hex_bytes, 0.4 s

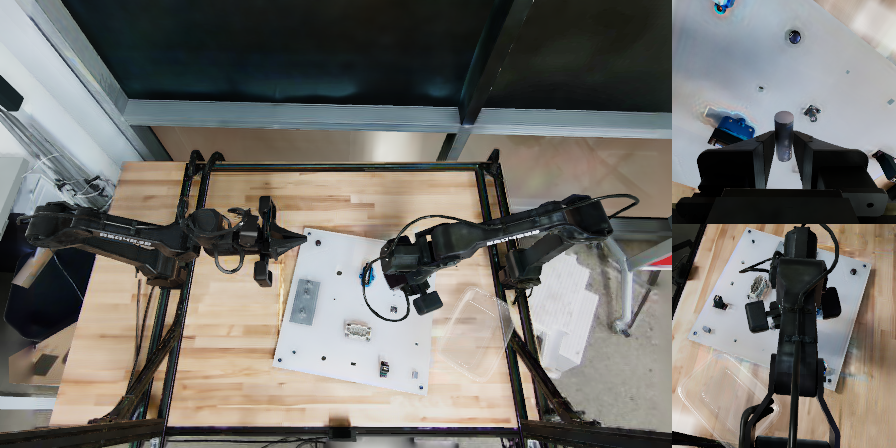R 161 916 259, -22 97 -7, 37 2 -93, 16. Camera 1031, 0 91 42, 100 0 0

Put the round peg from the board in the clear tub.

9AF98F7877A084B661FFF
